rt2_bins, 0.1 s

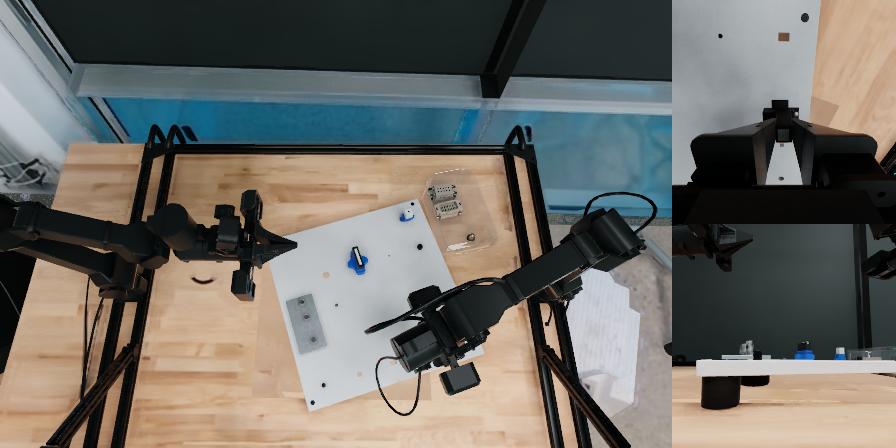R 270 143 115, -1 -1 -100, -34 94 0, 13. Camera 460 311 1030, 1 -42 -91, -100 -1 0

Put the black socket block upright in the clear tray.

0 127 128 128 127 130 128 255
